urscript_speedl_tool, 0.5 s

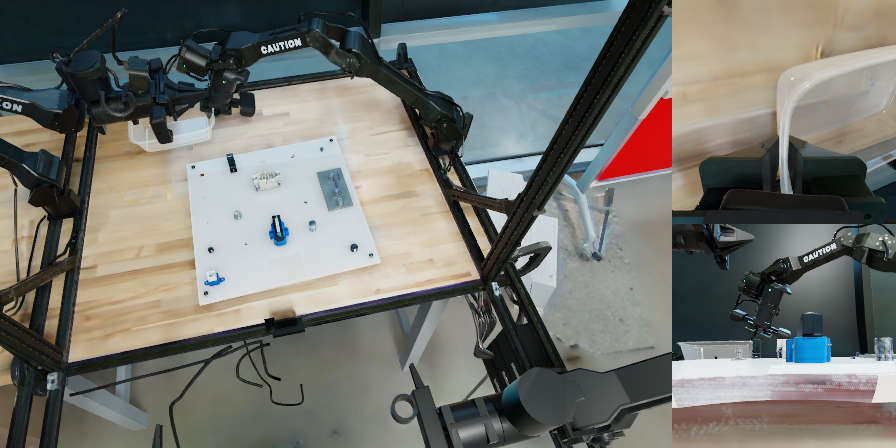R -325 777 872, -44 87 21, -89 -39 -24, 4. Camera 838, 0 83 56, 100 0 0

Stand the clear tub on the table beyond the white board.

speedl(in_tool([0.010, -0.001, 0.031, 0.00, 0.00, 0.00]), a=5)
rq_move(255)
